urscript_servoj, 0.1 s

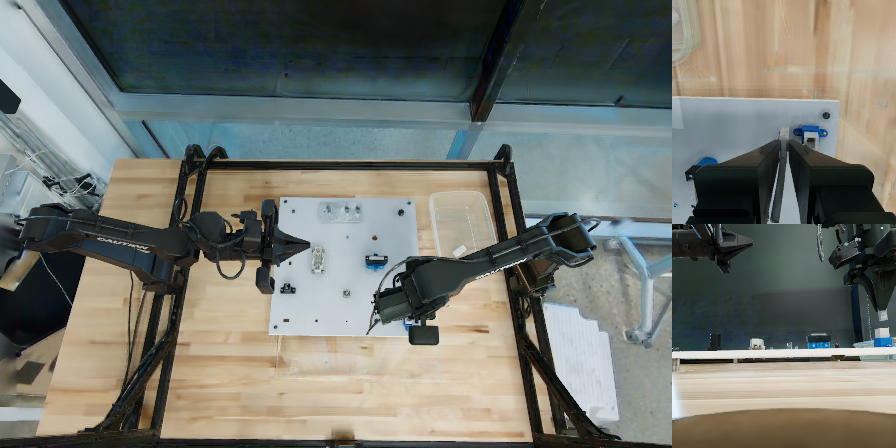R joints 17 102 80 -74 5 18, 290 74 110, -8 -12 -99, 0 99 -12, 8. Camera 474 304 1031, 1 -43 -91, -100 -1 0
servoj([0.3017, 1.7802, 1.4000, -1.2945, 0.0951, 0.3138])
rq_move(230)

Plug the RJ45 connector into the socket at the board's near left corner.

servoj([0.3322, 1.8295, 1.4532, -1.3005, 0.0928, 0.3463])
rq_move(255)
